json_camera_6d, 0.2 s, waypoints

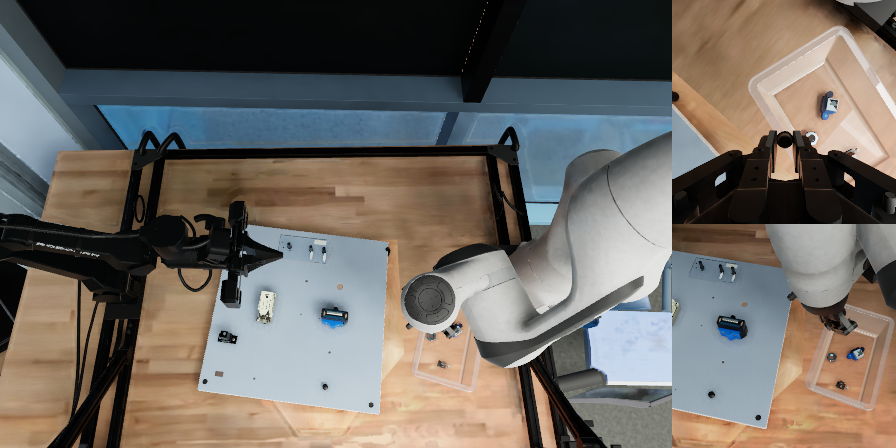R 191 179 970, 19 22 96, 66 69 -29, 15. Camera 1070, 1 -40 -92
{"arm": {"position": [0.191, 0.179, 0.970], "rotation": [0.726, -0.687, 0.020, 0.662, 0.691, -0.291], "gripper": 0.015}}

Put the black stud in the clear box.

{"arm": {"position": [0.228, 0.224, 0.963], "rotation": [0.701, -0.712, 0.038, 0.690, 0.664, -0.288], "gripper": 0.000}}
